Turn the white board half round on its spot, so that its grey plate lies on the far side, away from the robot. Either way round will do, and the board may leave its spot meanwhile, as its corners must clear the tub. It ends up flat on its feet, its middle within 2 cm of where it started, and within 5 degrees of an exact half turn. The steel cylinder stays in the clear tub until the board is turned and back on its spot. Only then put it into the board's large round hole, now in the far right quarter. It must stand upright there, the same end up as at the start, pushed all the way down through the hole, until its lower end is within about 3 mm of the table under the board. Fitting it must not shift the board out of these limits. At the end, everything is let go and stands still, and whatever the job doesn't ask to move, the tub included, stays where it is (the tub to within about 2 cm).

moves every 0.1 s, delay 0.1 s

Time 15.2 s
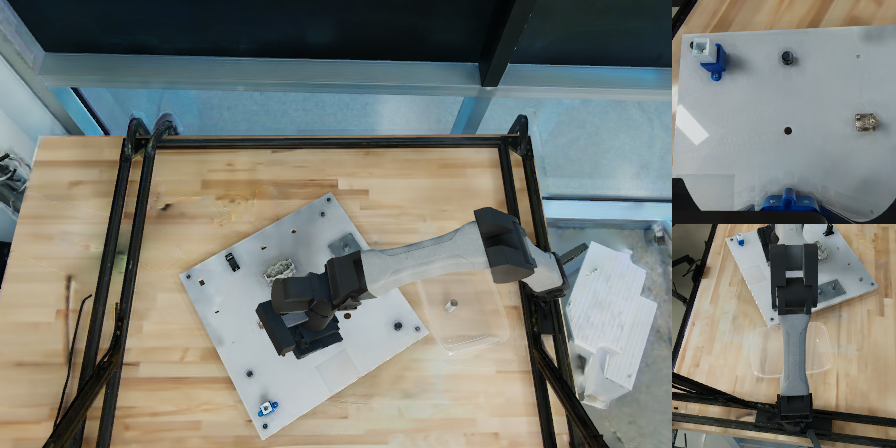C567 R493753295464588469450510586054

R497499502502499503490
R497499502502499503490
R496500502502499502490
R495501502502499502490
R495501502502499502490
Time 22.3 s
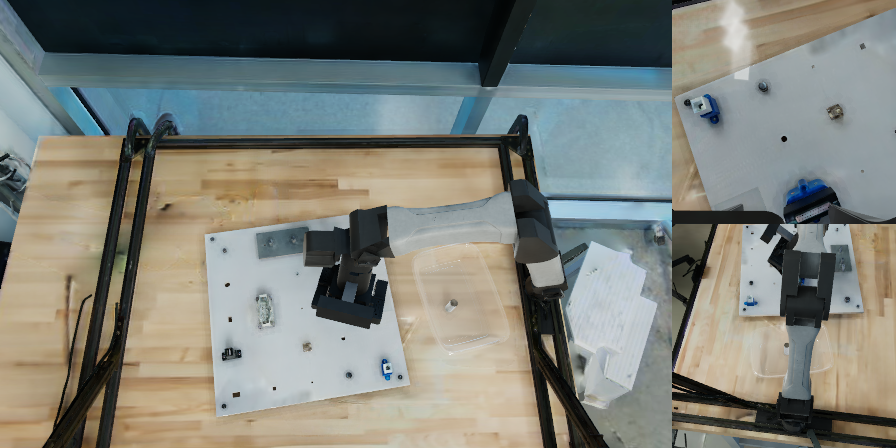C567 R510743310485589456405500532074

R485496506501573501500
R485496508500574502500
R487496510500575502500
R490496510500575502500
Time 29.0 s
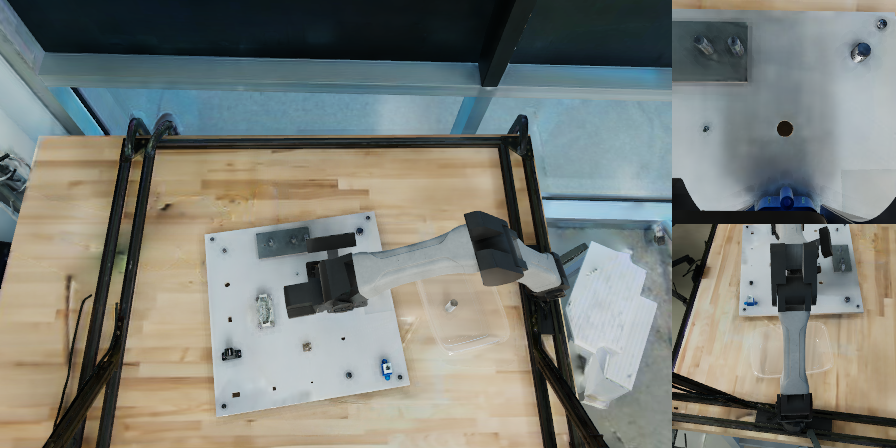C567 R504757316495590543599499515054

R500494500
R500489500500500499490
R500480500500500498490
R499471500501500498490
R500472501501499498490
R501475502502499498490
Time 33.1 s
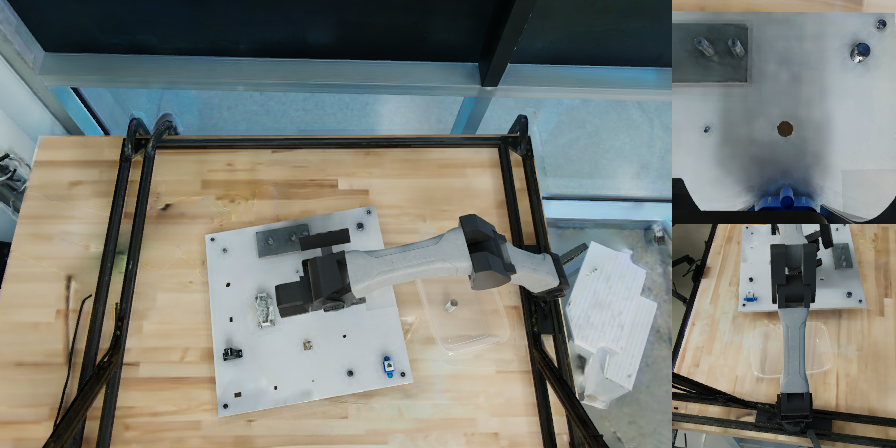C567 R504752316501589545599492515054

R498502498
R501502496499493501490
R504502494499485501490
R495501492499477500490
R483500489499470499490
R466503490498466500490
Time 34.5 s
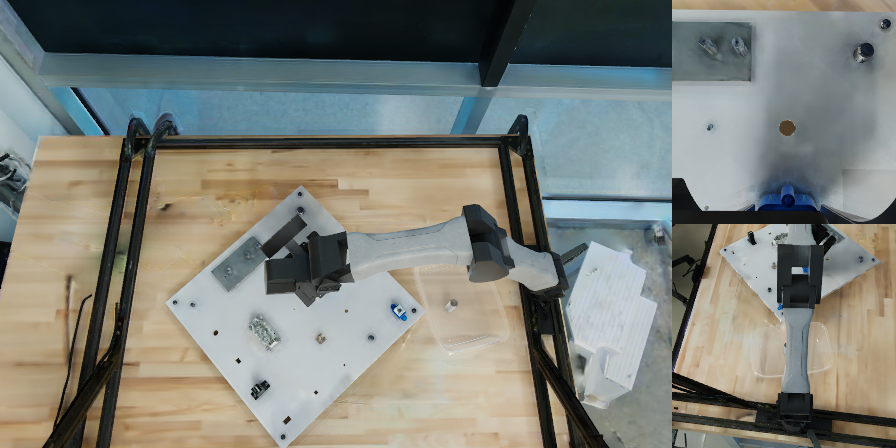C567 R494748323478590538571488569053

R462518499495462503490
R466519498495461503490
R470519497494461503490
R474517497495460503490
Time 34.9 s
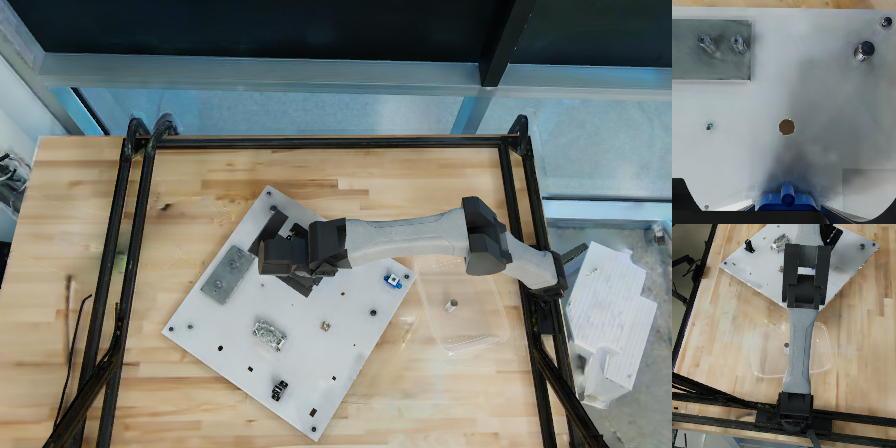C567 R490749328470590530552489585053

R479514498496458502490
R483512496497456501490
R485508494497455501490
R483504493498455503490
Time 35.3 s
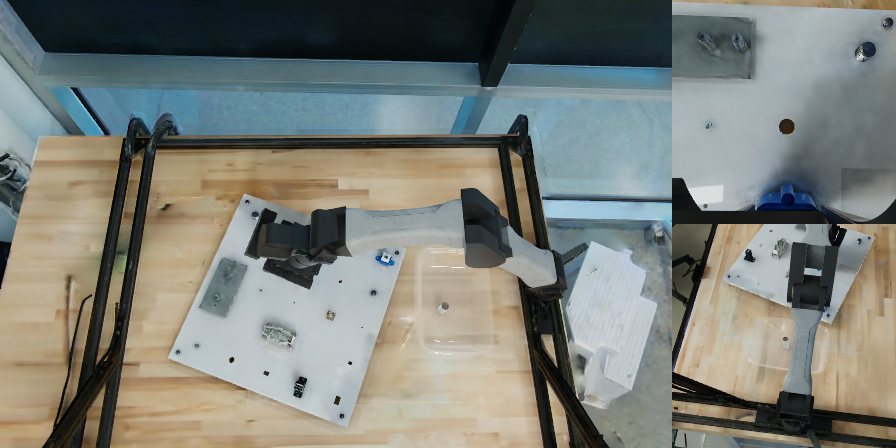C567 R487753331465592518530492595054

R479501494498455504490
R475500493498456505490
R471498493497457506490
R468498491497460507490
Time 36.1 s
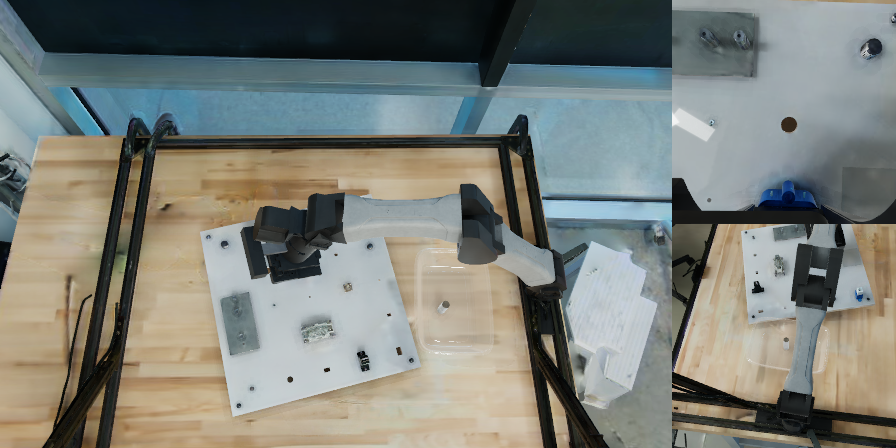C567 R485749333464593498471491595054

R472515480492473505490
R474513482493478506490
R475512485493483506490
R477511486493487506490
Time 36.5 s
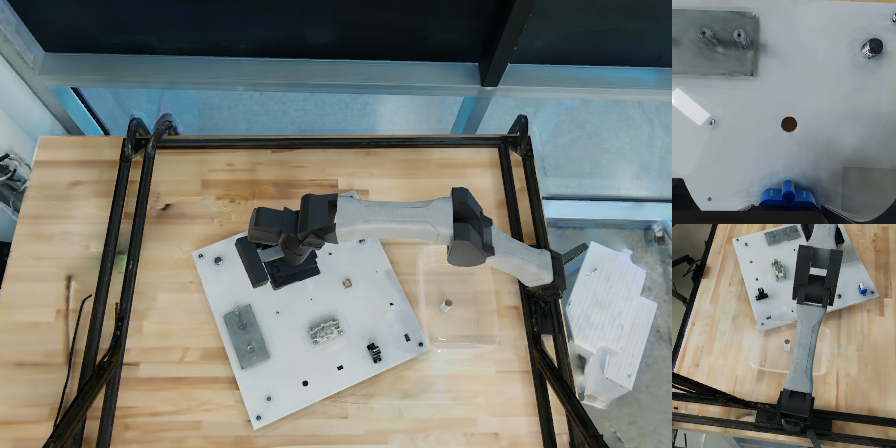C567 R483750331466594491457493590054

R476511487493489507490
R477511487493490507490
R477512487493491507490
R477511487493492507490
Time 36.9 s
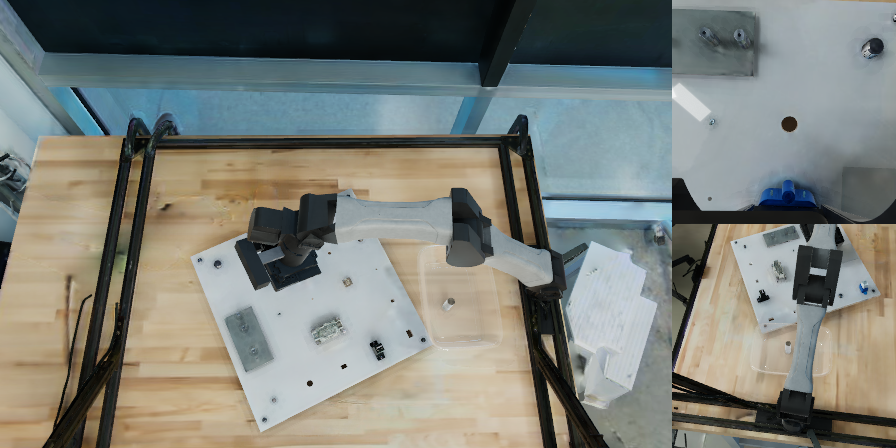C567 R483751331467594489453494588054

R479509489494493506490
R482505493496495506490
R485501497498498506490
R487498500500500506490
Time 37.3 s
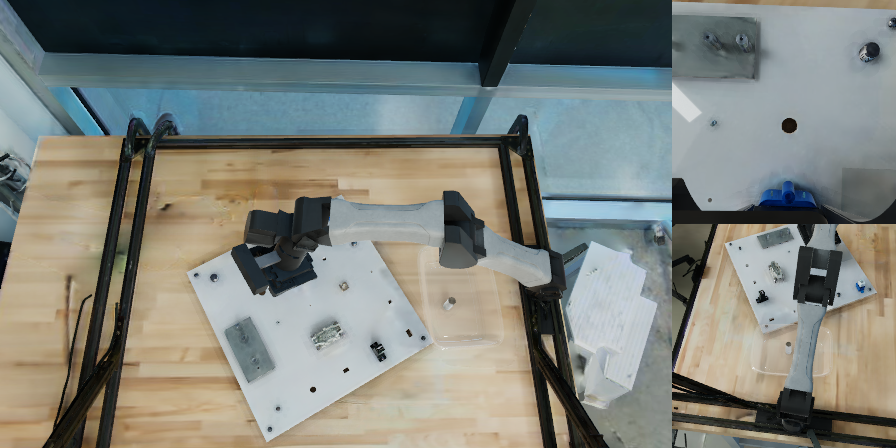C567 R480754328467592481448499585054

R489496502501501505490
R489496502501501505490
R490497503501501505490
R490497503501501505490
R491497503501501504490
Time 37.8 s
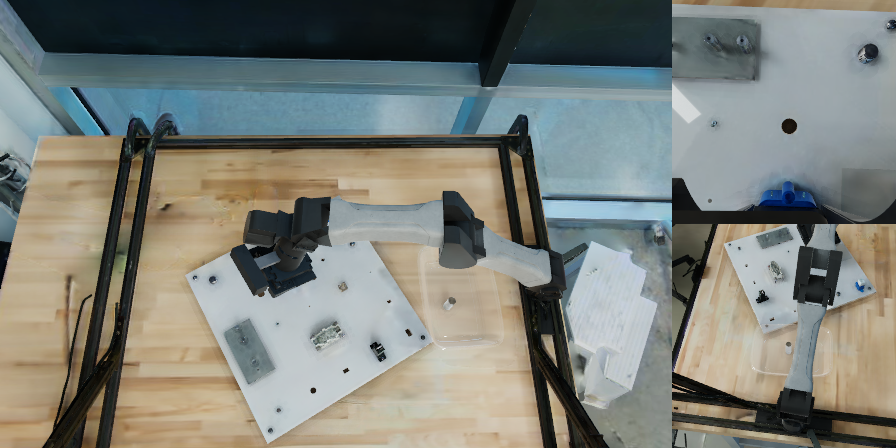C567 R480754327466592480447499585054

R492497503502502504490
R494497503502502503490
R495498503501502502490
R496498503501502502490
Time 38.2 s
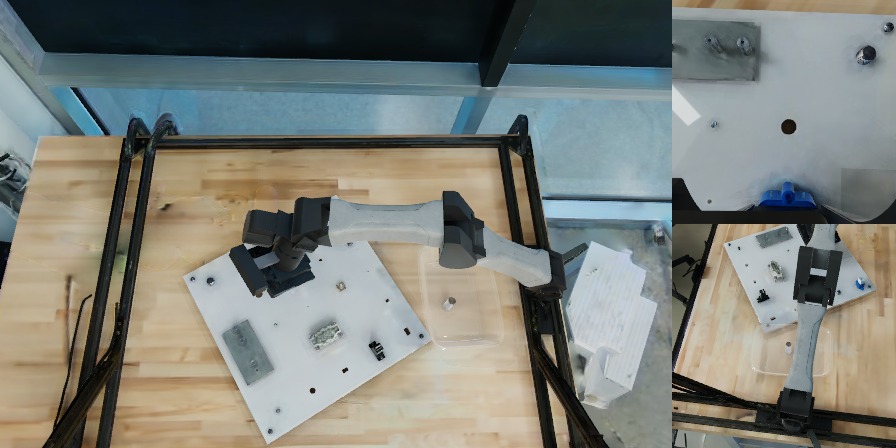C567 R479754327464591479446498584054

R497498503
R497499503
R498499503
R499499502
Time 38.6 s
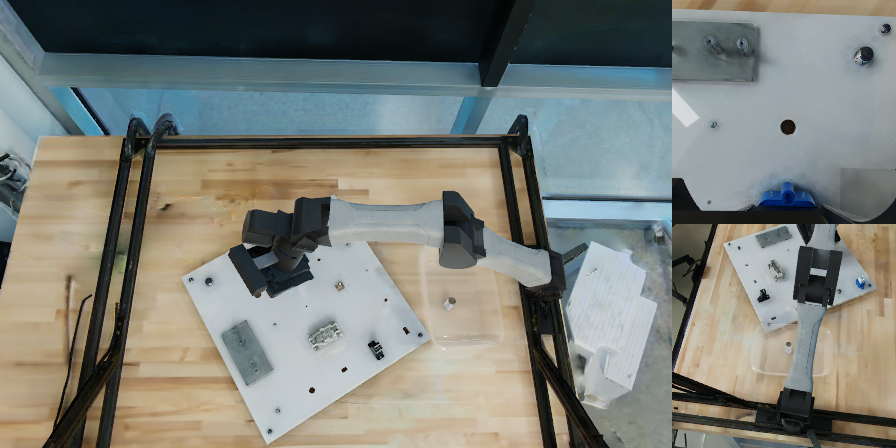C567 R478754327463591479446497584054

R500499502
R501499502
R501499502
hold
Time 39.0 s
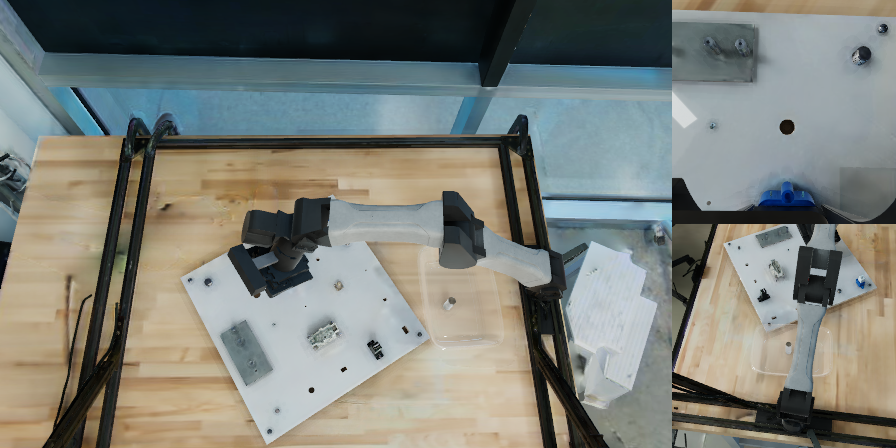C567 R477754327463591480446497584054

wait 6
R501504501
R502508502499499499490
R502510501497499498490
R503510499494498496490
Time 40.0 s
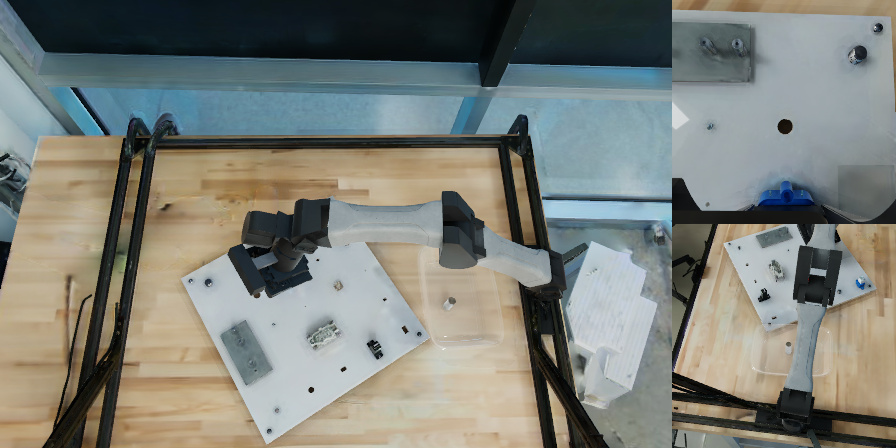C567 R477755328462591481448497585054

R503511499494498496490
R503512499494498496490
R503512499494498496521
R503512499494498496521
R503512499494498496521
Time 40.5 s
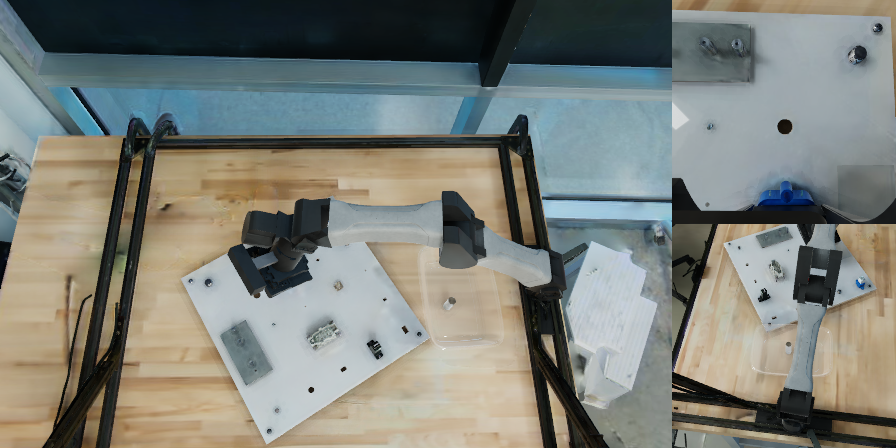C567 R476753328460590481448495585063

R515521497494497490500
R529534497495497483500
R539542492495497477500
R540542487496497477500
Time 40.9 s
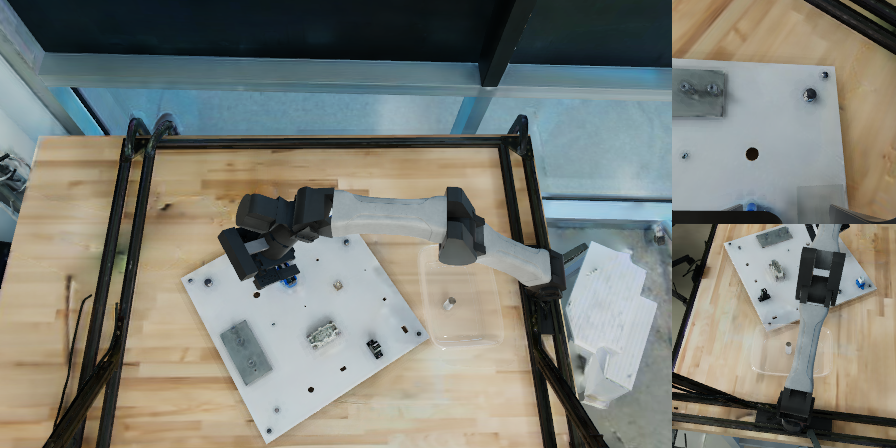C567 R468747332447583481450488586075

R539528488496497477500
R536509490497498480500
R530485492498499490500
R529471494500499498500
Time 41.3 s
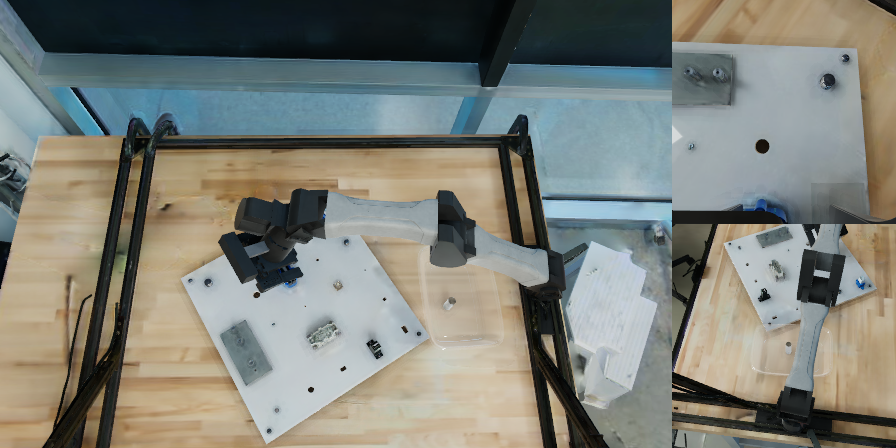C567 R470751330455586477448495585074

R528475494
R523476496
R518483497500500497500
R517492498500500495500
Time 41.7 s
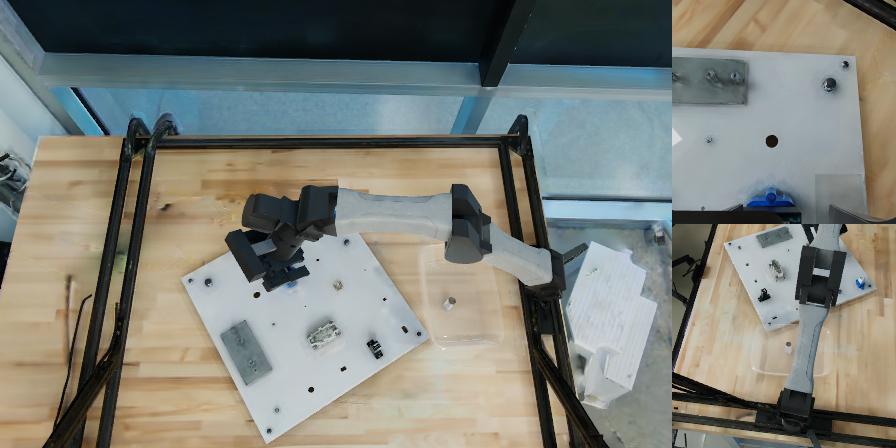C567 R473746329452585477447494585074

R518494498500500495500
R517492498500500495500
R517492498500500495500
R513492498500500497500
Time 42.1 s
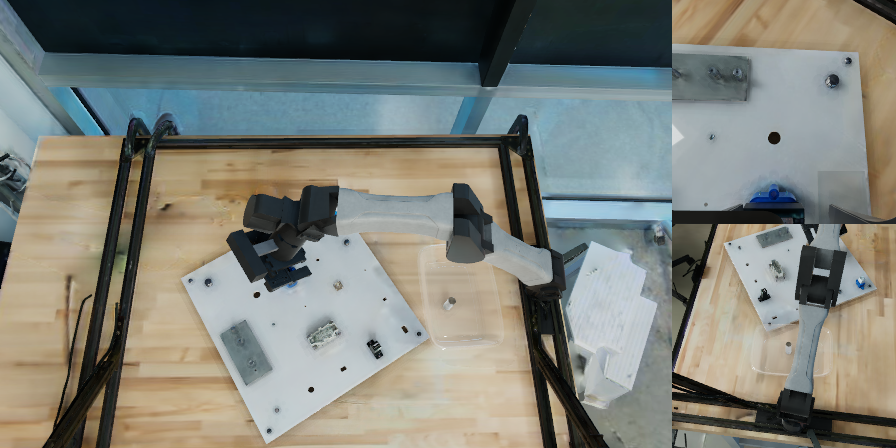C567 R474747329454585476447495585074

R510494498
R506498499
R503503499
R502506500
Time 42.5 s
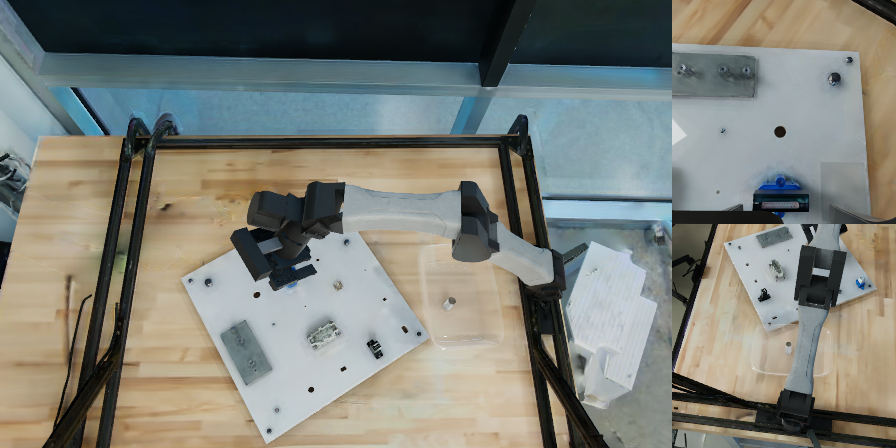C567 R477743329454586476447495585074

R500505500
R499505500
R499504500
R499504500
R499504501
R499504501
R499504501
R499504501
R508495501500504500493
R516487502499507501493
R536477503498512503483
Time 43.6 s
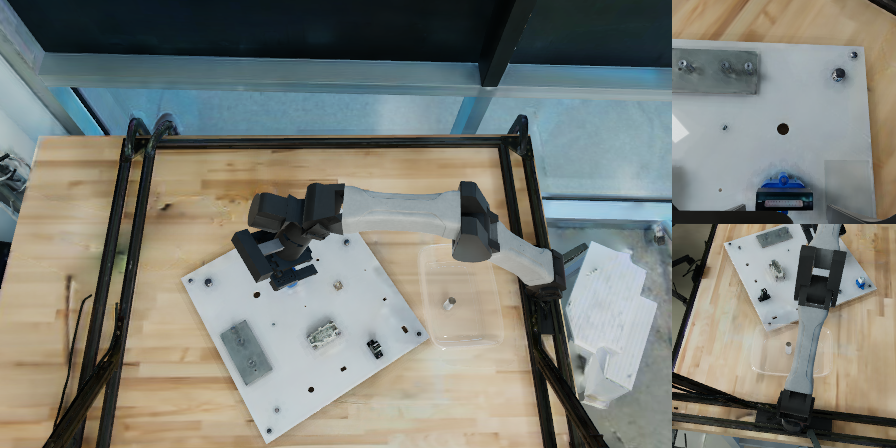C567 R479746328457587476447497585066

R546459505497516509489
R554450508497520514475
R553450511497523519491
R554463513498525519473
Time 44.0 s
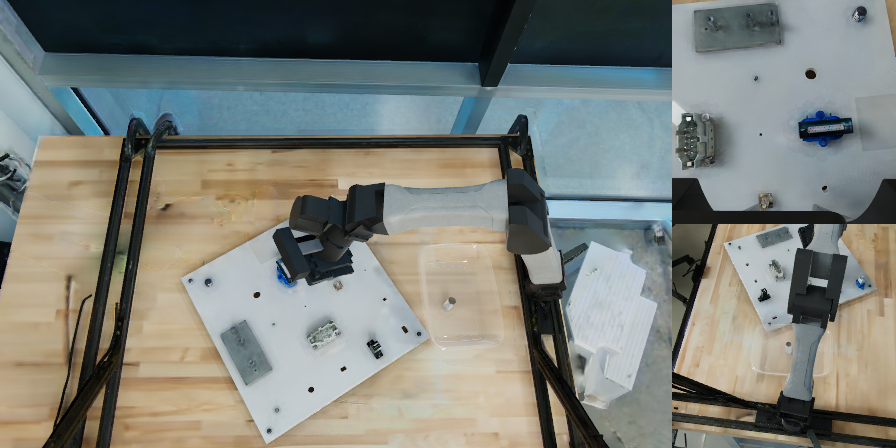C567 R501742327458588479459502591035

R557476516498526517492
R558486516498526515472
R560490516498526515492
R561495515498526515494
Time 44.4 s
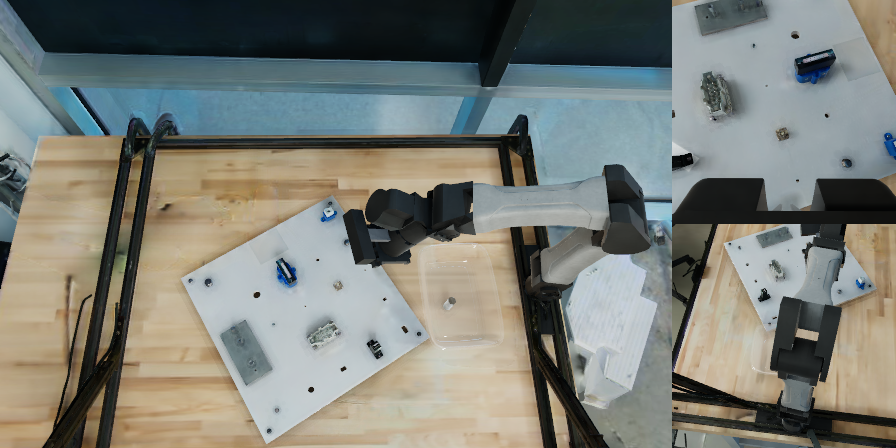C567 R526737328445583489480500598003

R562499515498526514500
R554506514499524513500
R546512514499522511500
R530517511500518508500
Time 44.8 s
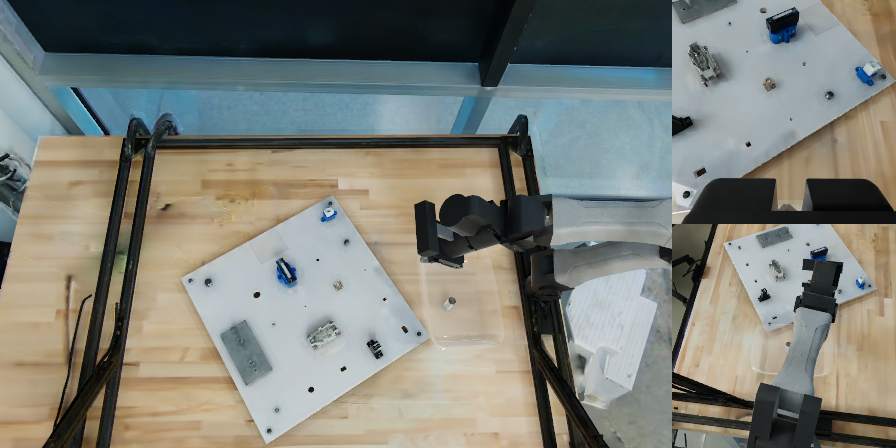C567 R549740330434576501502500600000

R518518510500516506500
R506513508500512505500
R499507507500509505500
R494500505500506506500
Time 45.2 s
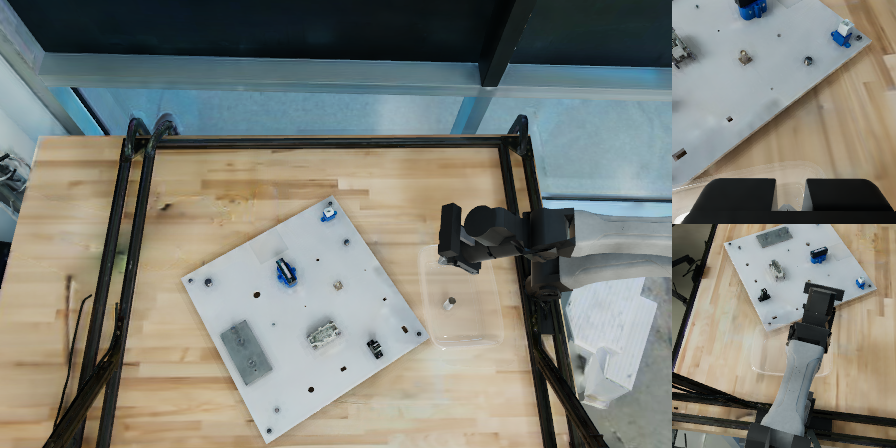C567 R558747332434574510515500599000

R492495504501504506500
R493494503501503505500
R494494503501502504500
R495495502500502504500
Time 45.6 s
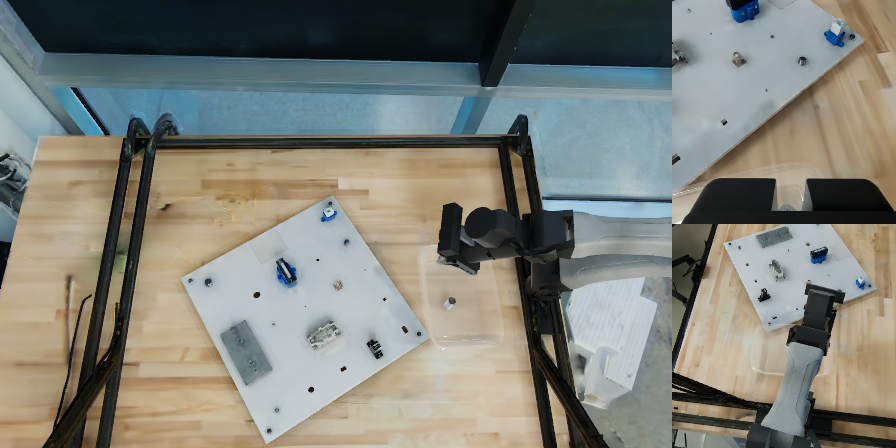C567 R557748332433573512518500598000

R496495502500502504500
R496496502500501503500
R498498502
hold
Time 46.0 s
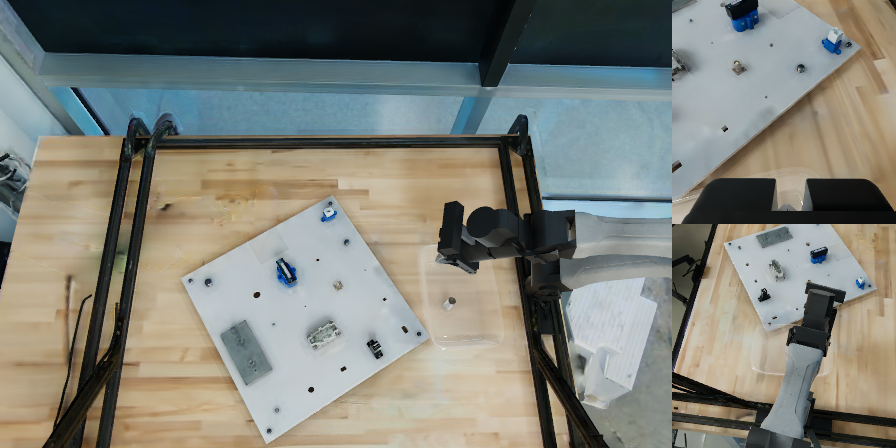C567 R556746333431571513519501598000

hold
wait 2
R499512501
R497523501
R494529501
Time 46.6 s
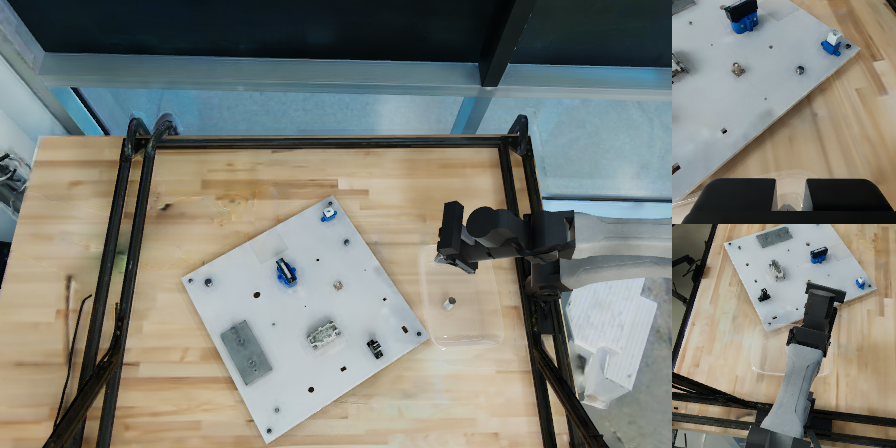C567 R556748333430570513519501598000

R490526501
R487511501500499503500
R484501501501499506500
R483497501501499506500
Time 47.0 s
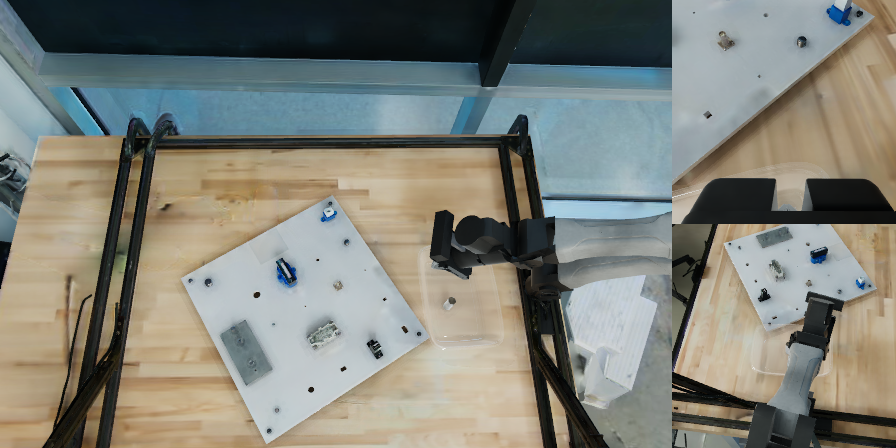C567 R556758333434574513520501598000

R483498498501499504500
R485500496
R488498496
R488495496
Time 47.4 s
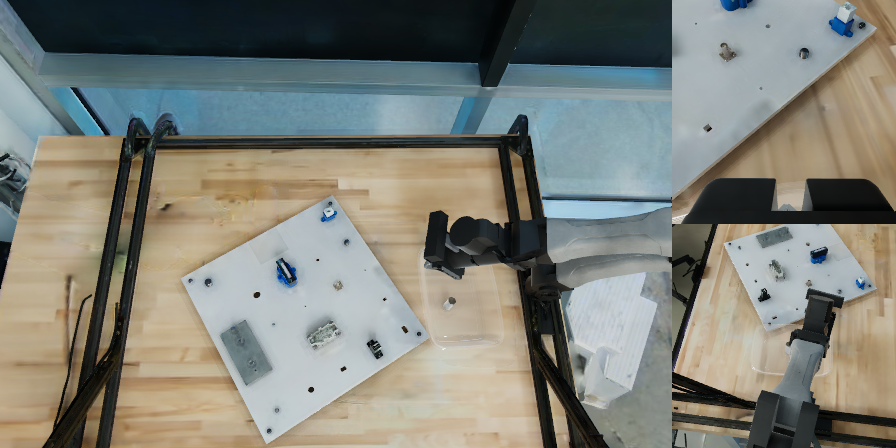C567 R552759333432572513519501598000

R487493496
R486492496
R485491495
R483489495500500503500
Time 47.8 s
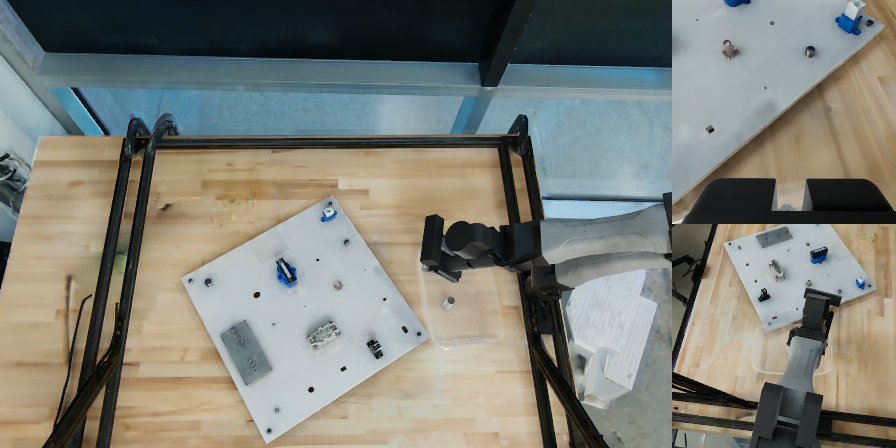C567 R551760332433573513519500598000

R483488496500500504500
R484488497500500504500
R486488498500500504500
R487488498500500504500
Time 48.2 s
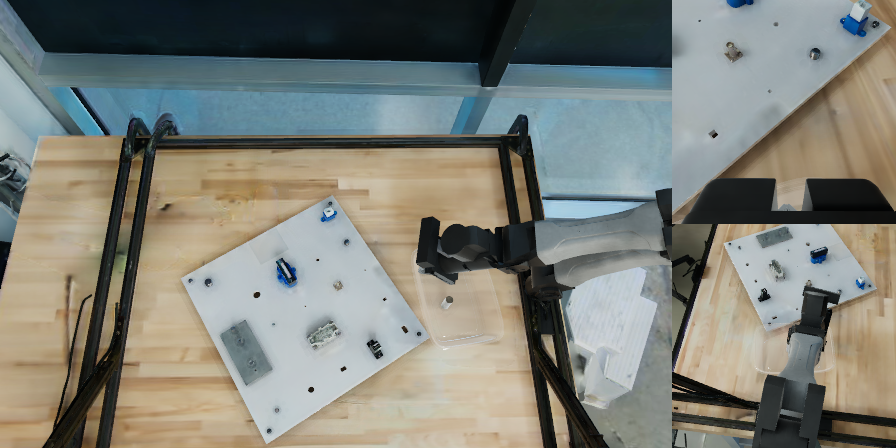C567 R549760331433573513519500598000

R488488498500500504500
R489488498500500504500
R489488499500500504500
R490489499500500503500
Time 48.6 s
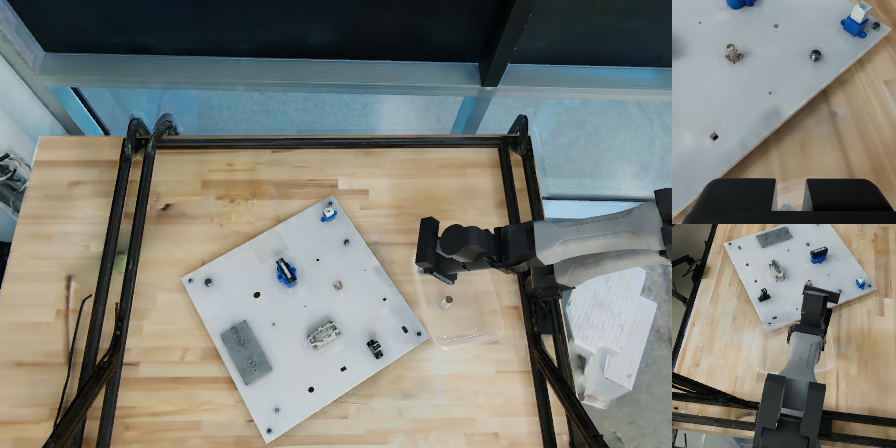C567 R549760331432573513519500598000

R491490499
R494494499
R498498500
R501501500
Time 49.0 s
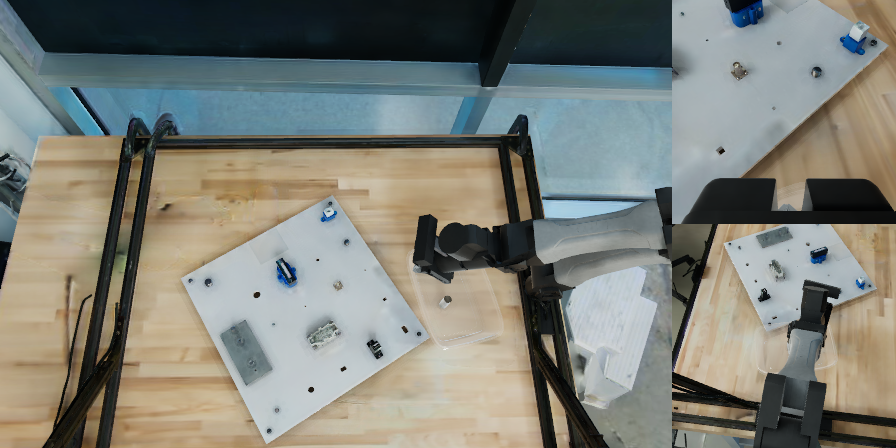C567 R546757331430571513519501598000

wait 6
R506496500
R511491501500498500500
R516476497500493500500
R520464493500487500500
R529463479500481498530
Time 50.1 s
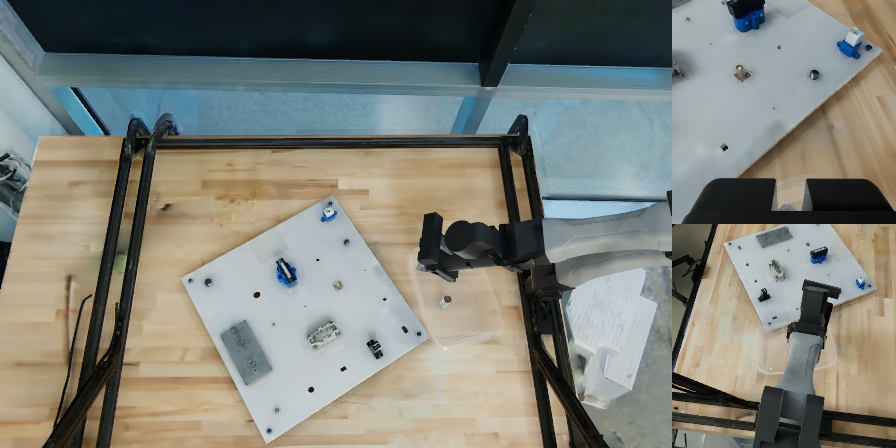C567 R548752331428569512517501599000

R539470467500476496530
R548490460500475492536
R550504459500475490514
R541512471500482490505
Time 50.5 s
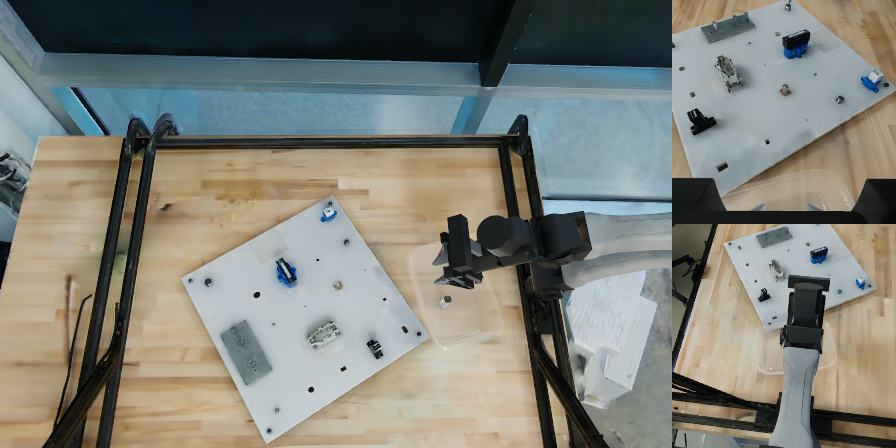C567 R554739321424564497496500600039

R530513483501488491500
R519512493501494493500
R513510497501497494500
R510508499500498496500
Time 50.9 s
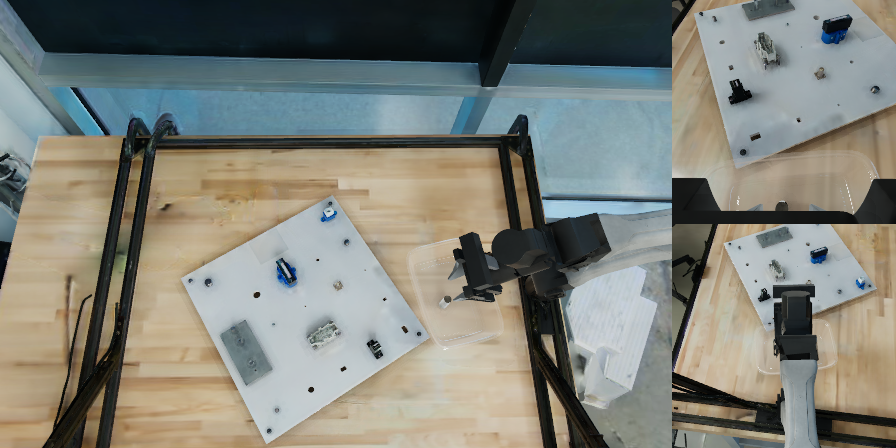C567 R561740315428568488484500599040

R508507500500499496500
R507506500500499497500
R506506500500499497500
R505505500
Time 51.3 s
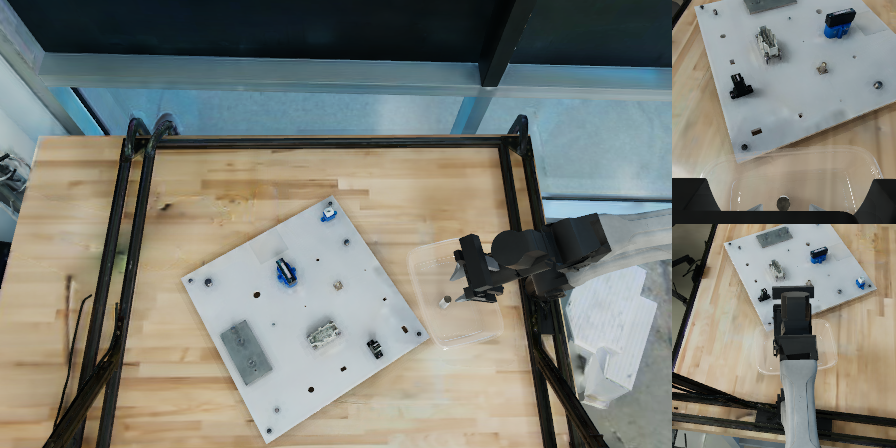C567 R562740315429569488484500599040

R504504499
R503504499
R502503499
R501503500
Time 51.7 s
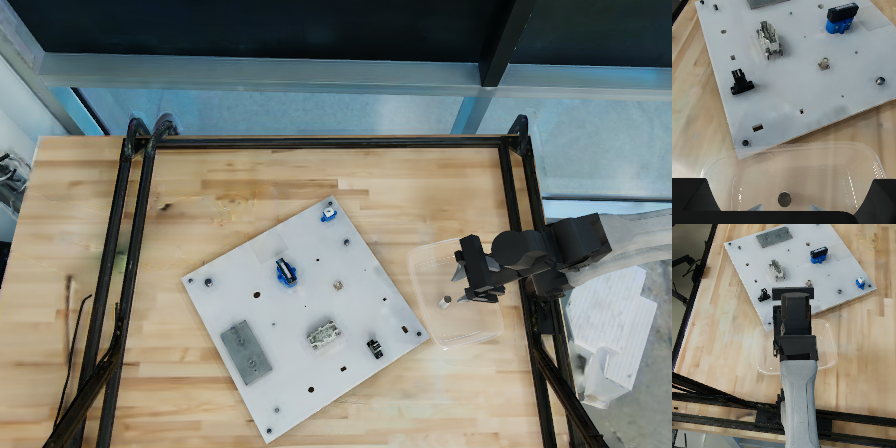C567 R563741315430570487483501599040

R501503500
R501503500
R500502500
hold
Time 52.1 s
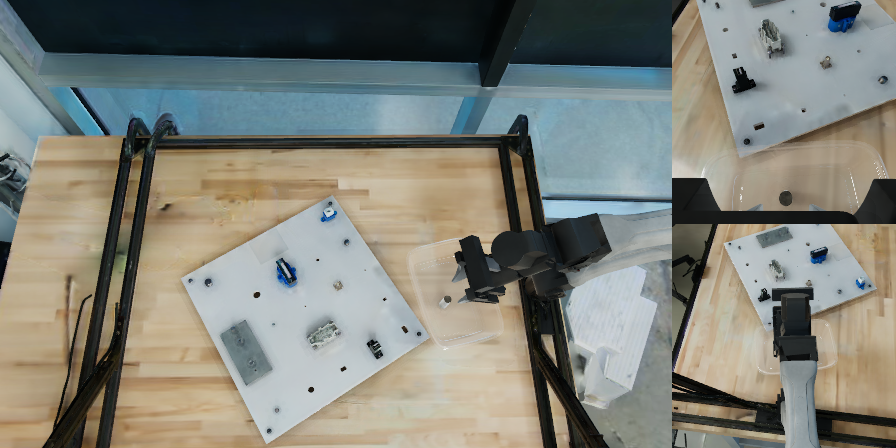C567 R563741315430571487483501598040

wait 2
R495511499
R492519499
R489523498500500502500
R486514498500500504500
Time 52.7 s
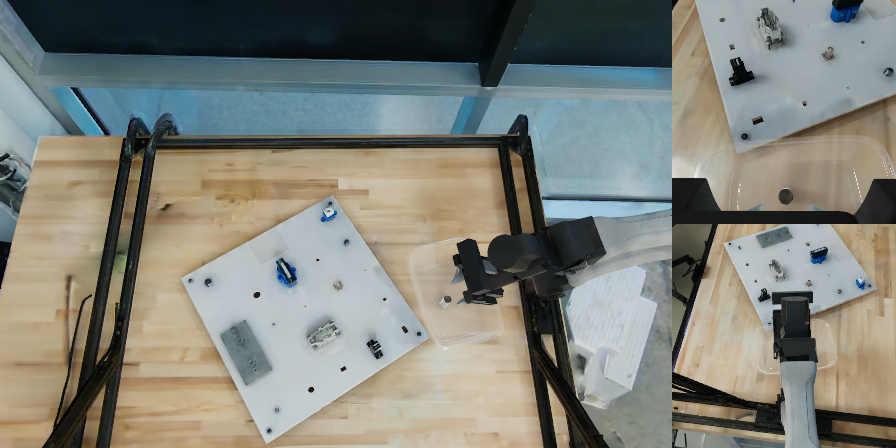C567 R564746315432572487482501598040

R484507497499500506500
R484503498499500507500
R487503498499500506500
R489504498500500505500
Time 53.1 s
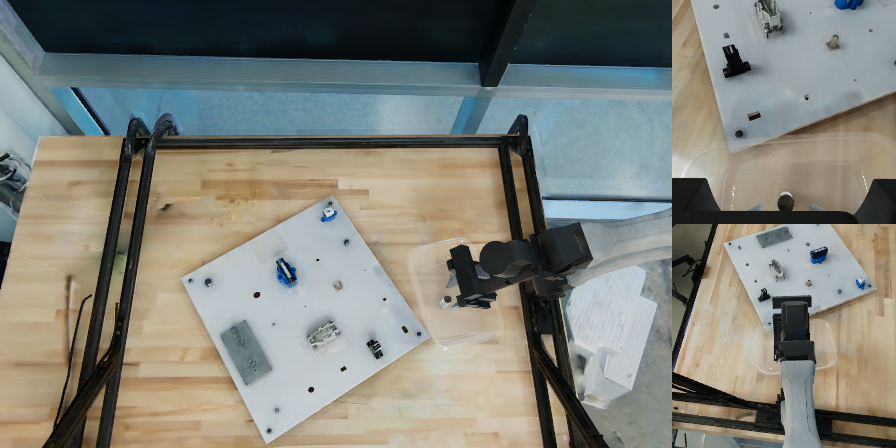C567 R562752315432572487482501598040

R490503498500500505500
R490503499499500504500
R491503499499500504500
R491502499500500504500
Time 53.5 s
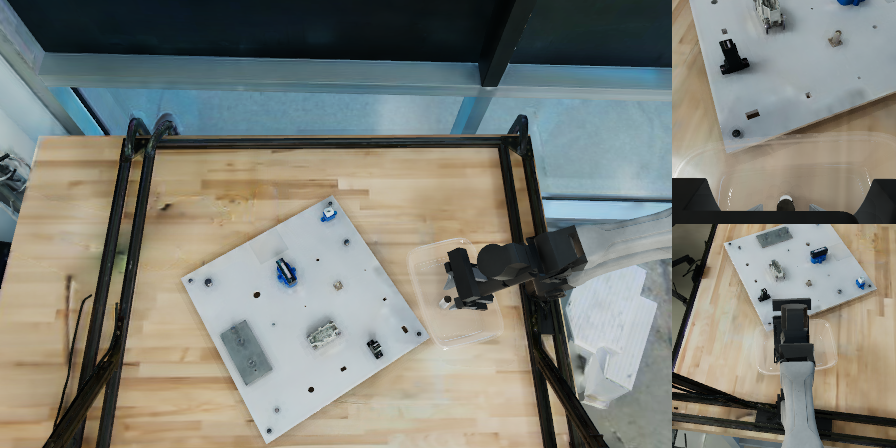C567 R562755314432572487482501598040

R492499499500500504500
R492496499500500504500
R492495500500501504500
R493495500500501504500
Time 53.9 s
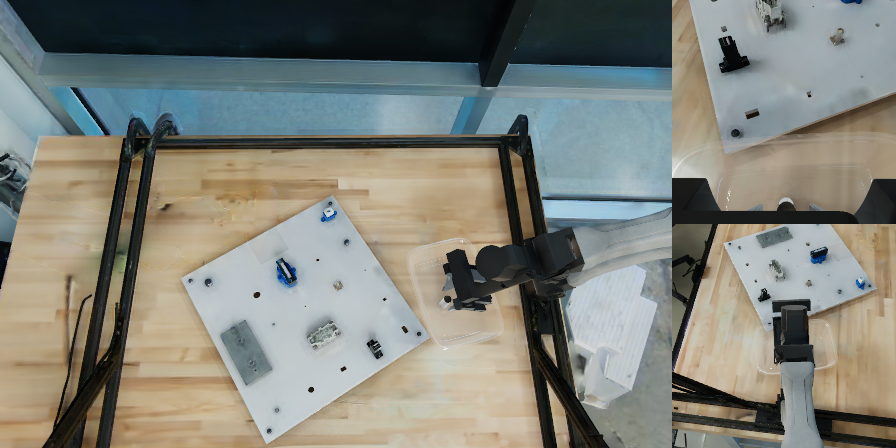C567 R561756314431571487482501598040

R493496500500501503500
R495497500
R497498500
R498499500
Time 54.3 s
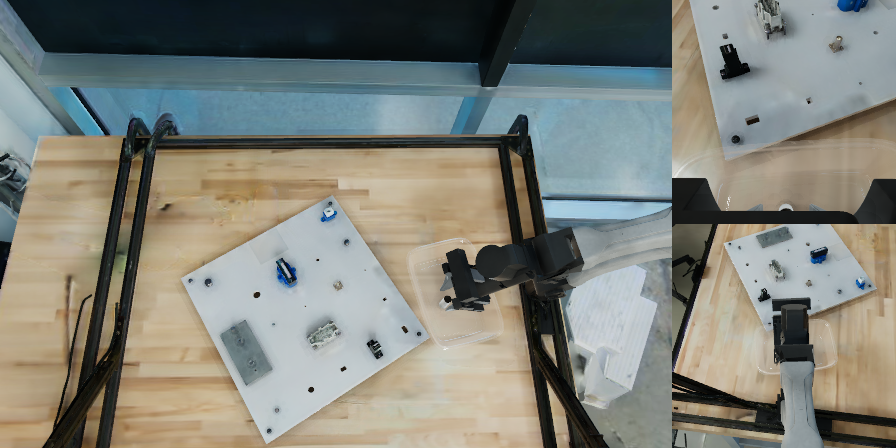C567 R560755314430570486482501598040

hold
hold
hold
hold
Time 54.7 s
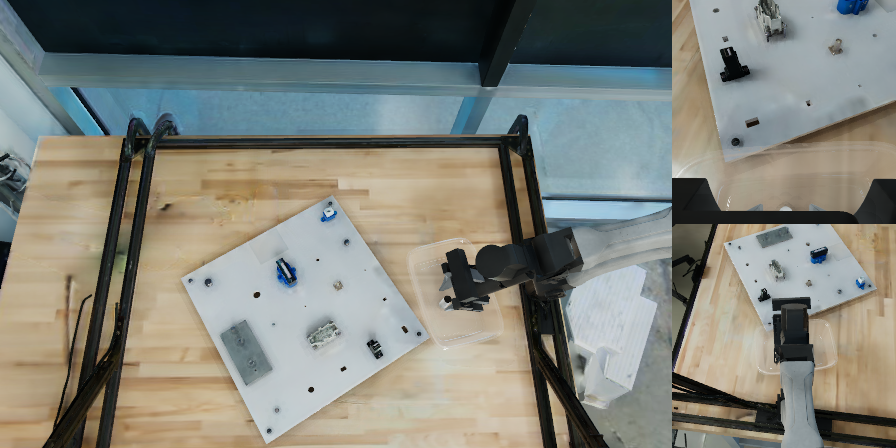C567 R560755314429569486482501598040

R501500500500500500461
R501500500500500500461
R501500500500500500474
R501501500500500499488
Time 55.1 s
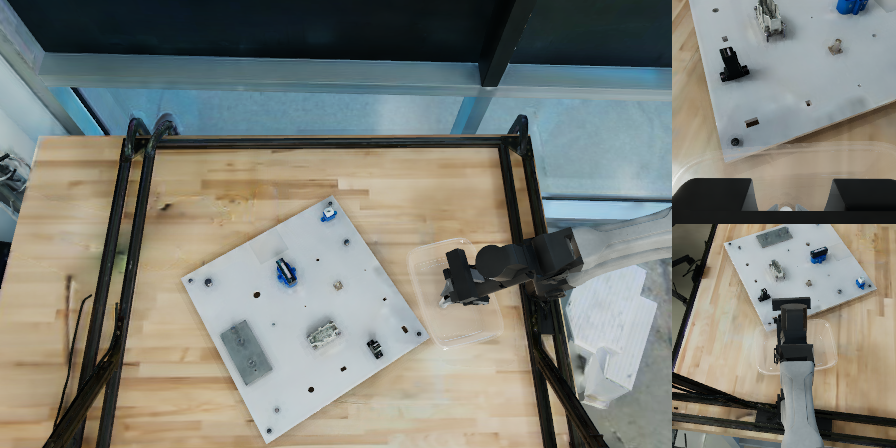C567 R560755314429569487482500598013

R501501500500500499488
R501501500500500499488
R501492500
R501485500
R501468500
R500452500
R497437499
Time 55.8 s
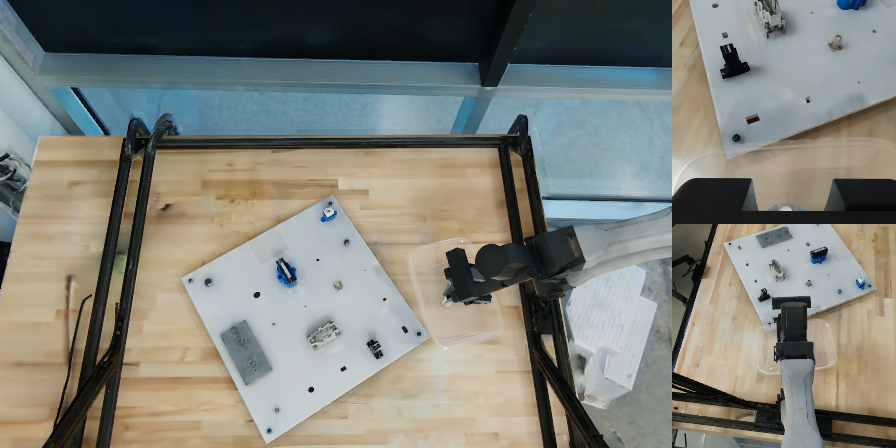C567 R560752314431571487482501598013

R499433499
R504457500
R508481501
R510500502501500495490
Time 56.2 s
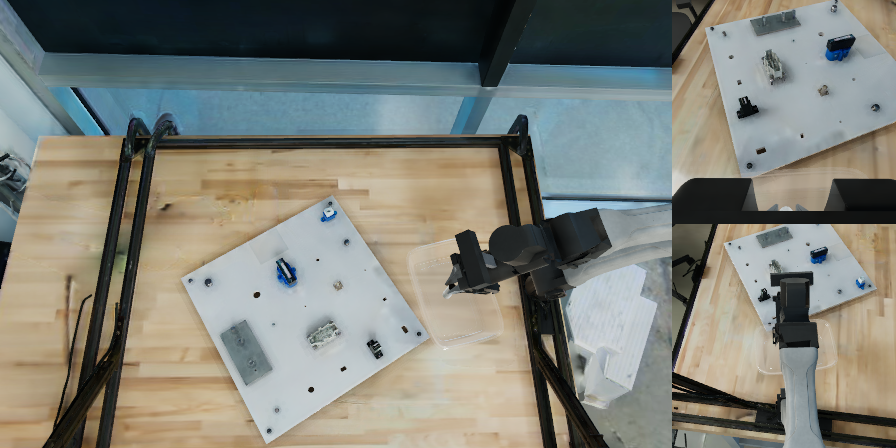C567 R557733314427567486481500598013

R509503502500500495490
R504499501
R501496500
R498495499
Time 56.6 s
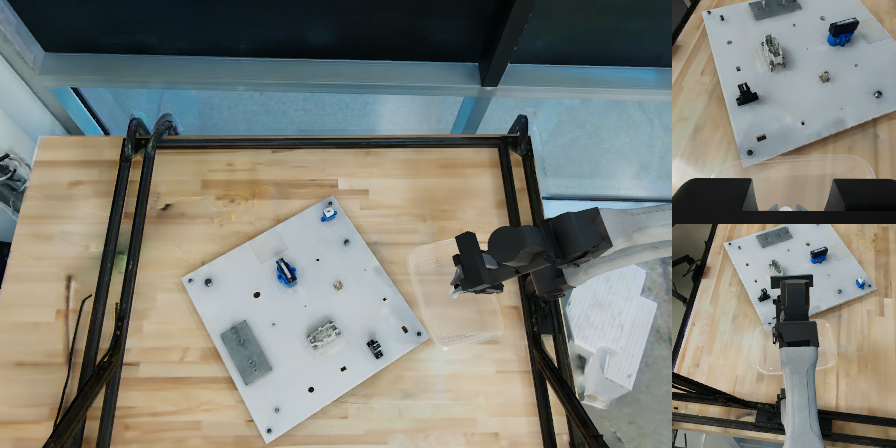C567 R560735314431571487481500598013

R497493499
R496494500
R497496500
R498498500
